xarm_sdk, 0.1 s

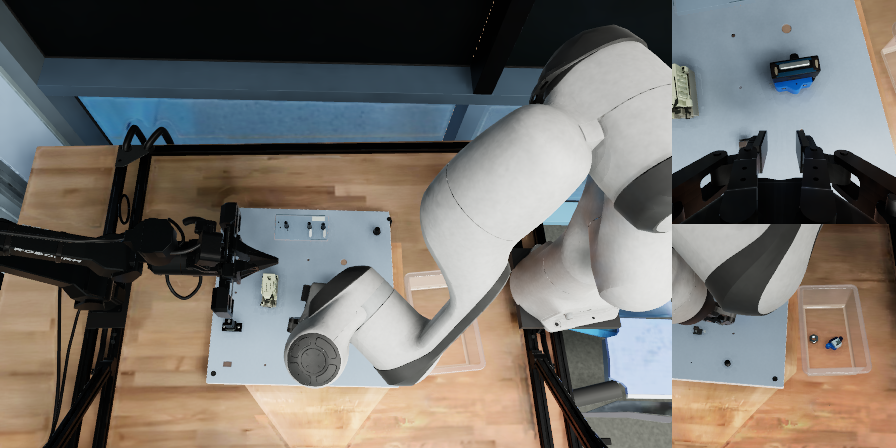R 456 96 113, -4 -33 -94, -98 19 -2, 27. Camera 449 299 1080, -1 -39 -92, -100 0 1
arm.set_servo_cartesian([456.0, 96.5, 113.3, -178.8, -19.4, -101.2])
arm.set_gripper_position(267)

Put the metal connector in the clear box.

arm.set_servo_cartesian([473.0, 95.9, 114.8, -178.9, -20.5, -97.6])
arm.set_gripper_position(268)
